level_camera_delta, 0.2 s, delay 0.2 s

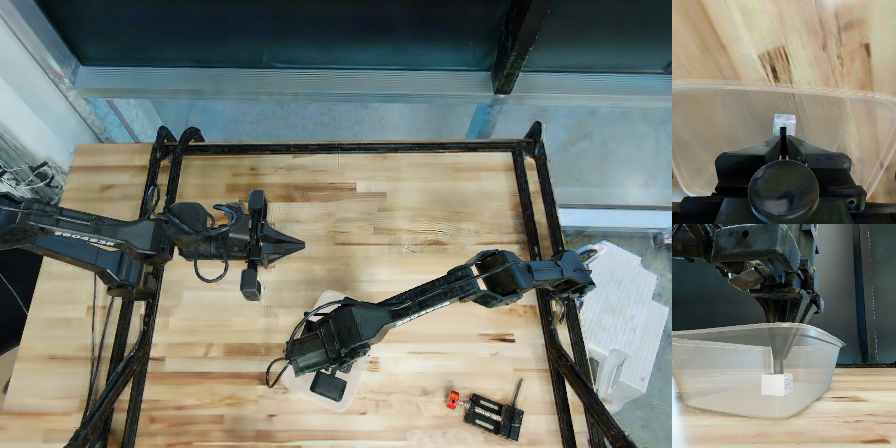R -14 980 164, -11 99 4, -35 0 -94, 7. Camera 1032, -2 91 42, 100 2 0

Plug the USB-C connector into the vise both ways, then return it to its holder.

R500483500500500500493
